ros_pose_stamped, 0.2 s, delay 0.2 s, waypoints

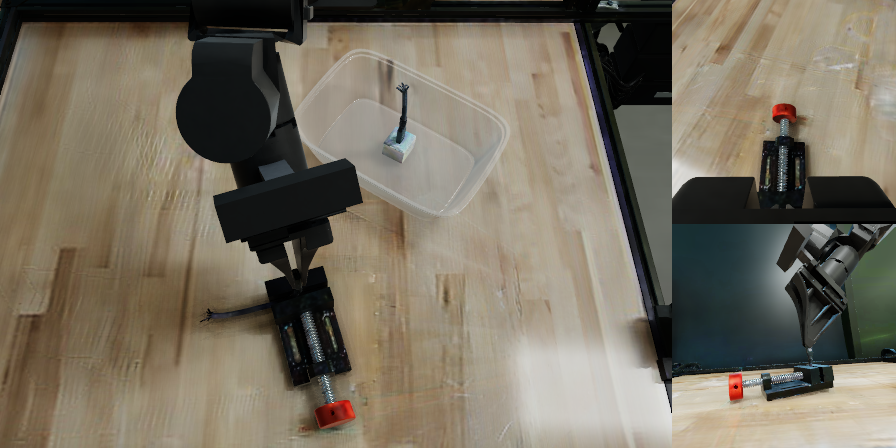R 420 10 78, 66 22 -72, 32 -95 -1, 5. Camera 628 43 584, -45 0 -89, 0 100 0
pose: {position: {x: 0.4202, y: 0.0097, z: 0.0779}, orientation: {x: -0.916, y: -0.147, z: -0.368, w: 0.063}}
gripper: {position: 0.0053}

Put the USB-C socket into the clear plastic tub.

pose: {position: {x: 0.4159, y: 0.0209, z: 0.1461}, orientation: {x: -0.911, y: -0.151, z: -0.380, w: 0.060}}
gripper: {position: 0.0000}
